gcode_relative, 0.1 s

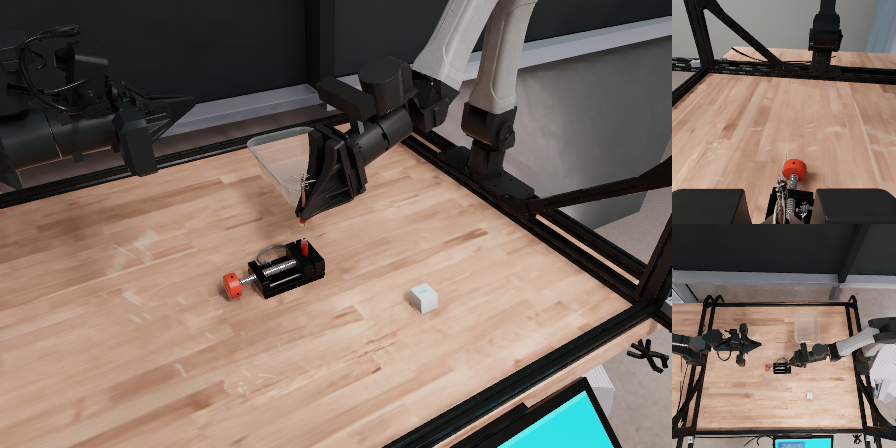R 413 59 109, 95 13 -28, 14 -99 0, 9. Camera 694 614 541, -41 -69 -59, -86 50 1

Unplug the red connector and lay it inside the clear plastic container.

G91 G1 X-3.0 Y-6.5 Z2.4 A-0.1 B2.2 C-2.8 S0.0
